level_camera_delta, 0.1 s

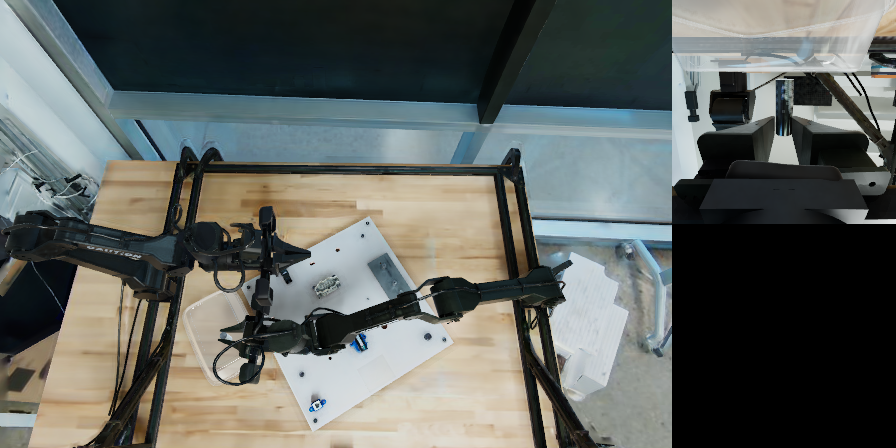R -250 953 161, -98 18 8, -8 1 -100, 16. Camera 1062, 0 91 41, 100 0 0

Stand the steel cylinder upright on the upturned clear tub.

R500499500500500500484
